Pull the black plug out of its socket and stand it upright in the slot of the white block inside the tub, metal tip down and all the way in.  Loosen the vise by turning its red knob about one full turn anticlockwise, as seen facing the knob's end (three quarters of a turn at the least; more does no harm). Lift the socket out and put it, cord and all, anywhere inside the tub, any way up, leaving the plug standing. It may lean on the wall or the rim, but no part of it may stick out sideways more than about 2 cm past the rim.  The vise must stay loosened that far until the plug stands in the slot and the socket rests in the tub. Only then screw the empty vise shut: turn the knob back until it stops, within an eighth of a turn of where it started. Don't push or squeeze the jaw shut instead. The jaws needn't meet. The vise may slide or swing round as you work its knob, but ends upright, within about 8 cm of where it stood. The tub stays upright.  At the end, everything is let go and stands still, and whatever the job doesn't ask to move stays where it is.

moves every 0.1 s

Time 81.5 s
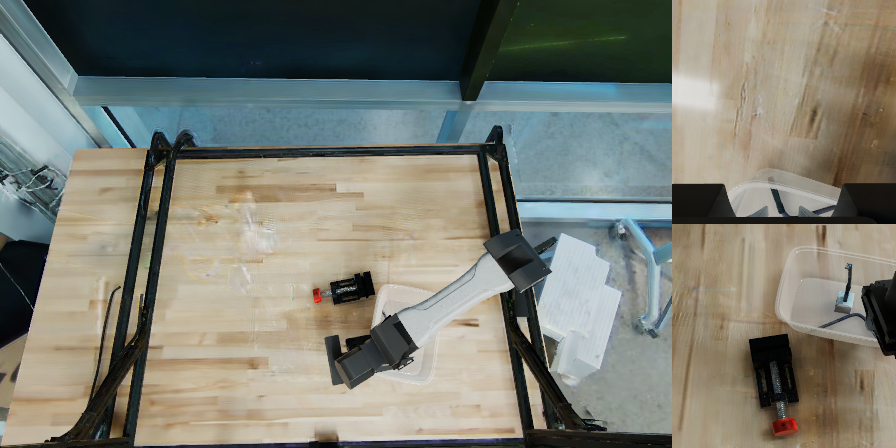C566 R528759288485599505480492598026

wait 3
R501495501
R501492501500500499500
R501481502
R500471502499500499500
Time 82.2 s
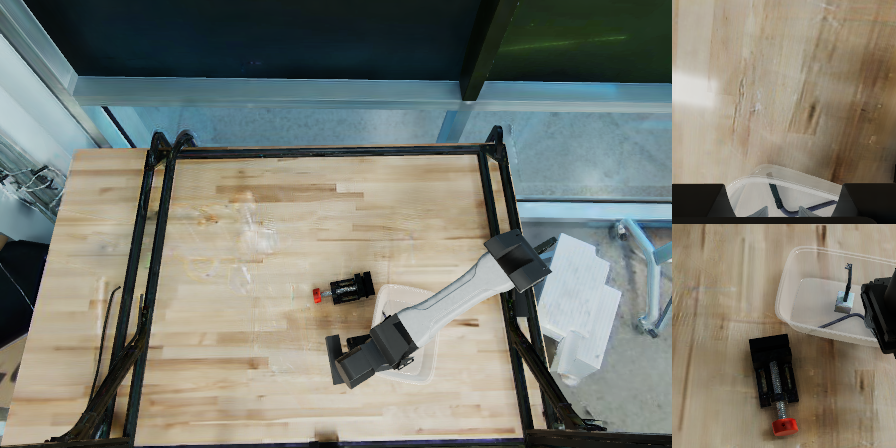C566 R529758289486599506480491597026

R490463503494499503500
R483461507490498506500
R475467517485498509508
R468471523481498513508
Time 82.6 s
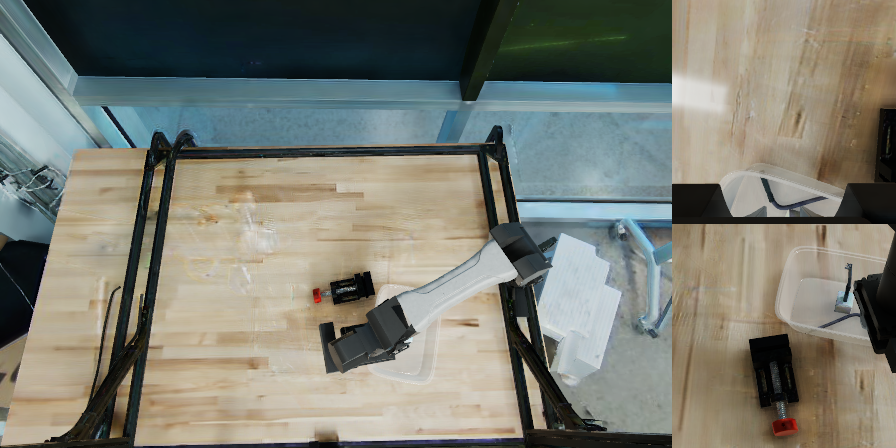C566 R524751292483599499481498598032

R469477519482497513505
R471487520483496512505
R470493519483495512505
R472496520482496511500
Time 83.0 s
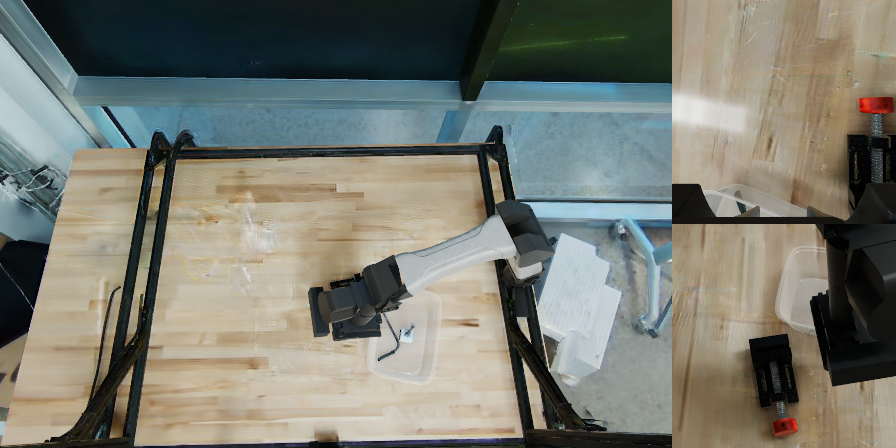C566 R516750302475596485483511598041

R469494524481497512505
R465491526481497514505
R465489523481497515500
R465491522481497516506
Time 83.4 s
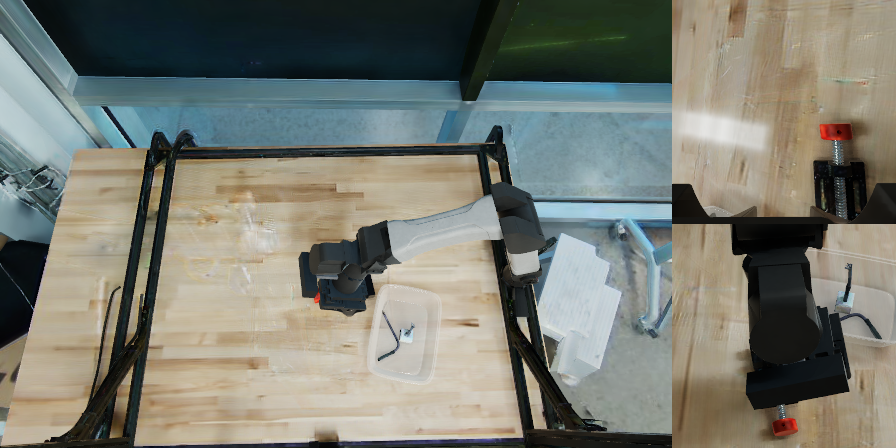C566 R507750313466590471485526595047

R465495521481497515506
R467498519482497514500
R465507516480498514500
R466513511479498514500
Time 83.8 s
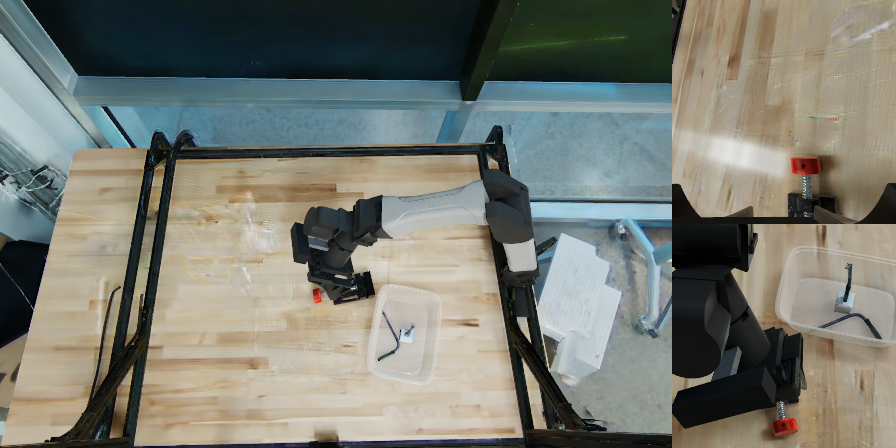C566 R497751322455578457484540590052

R472512505482498512500
R478513498482498510500
R481510493482498509500
R484510492482499507500
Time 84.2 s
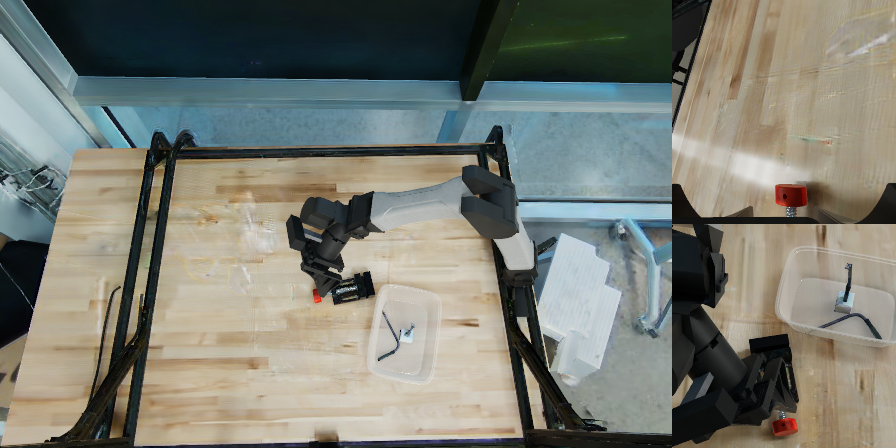C566 R491757324450567445480553583052

R488507493487499505500
R492506496487500503489
R495504496488500502489
R496505496487500501500
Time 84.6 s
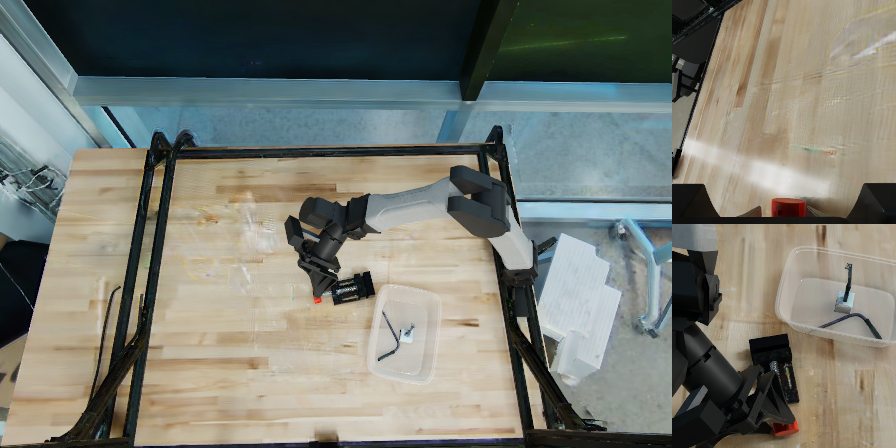C566 R489759323448561440480560577038

R499506496489500499500
R500507495490499499500
R501507495491499499500
R500504496493499500500
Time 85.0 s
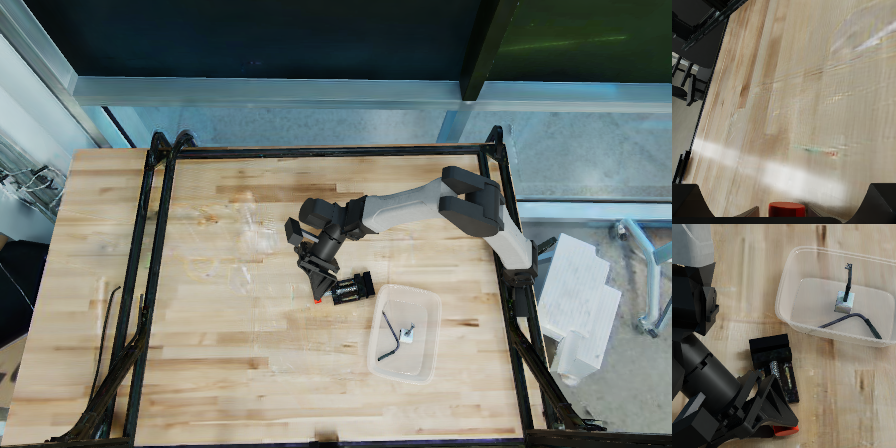C566 R489762321449556434481567572042

R501504497495500499500
R501503498497500500500
R501503499
R501503498
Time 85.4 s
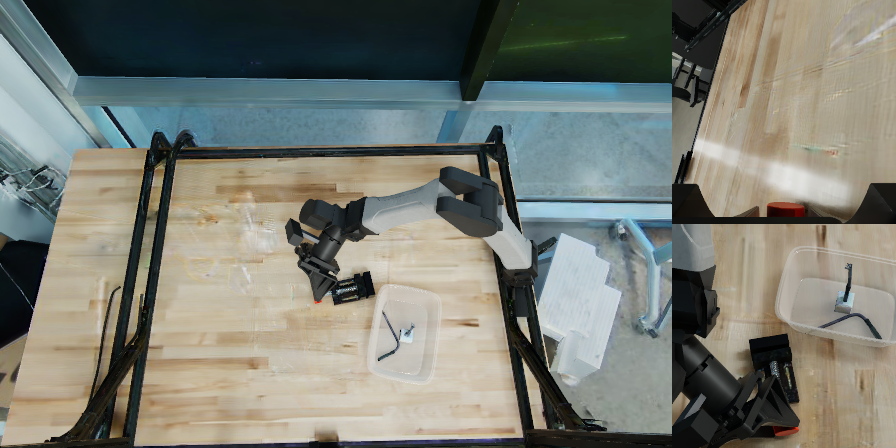C566 R489763321449555434481568571042

R501502499
hold
hold
R501501498
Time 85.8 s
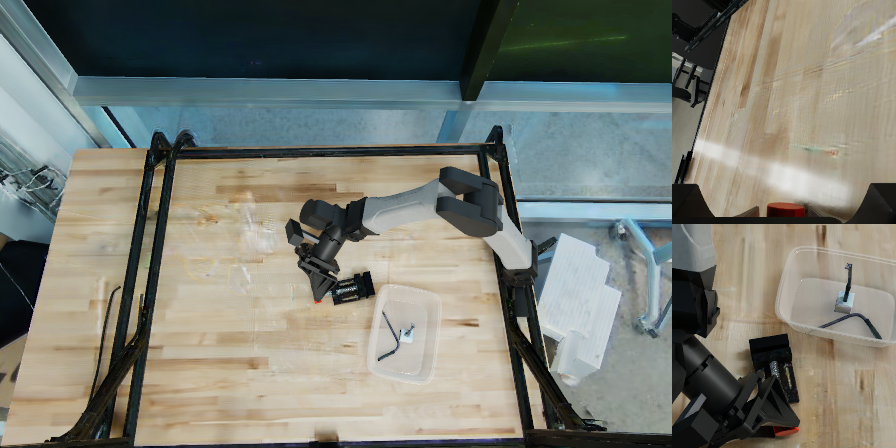C566 R489763321449554434481568571042

R501501499
hold
hold
hold
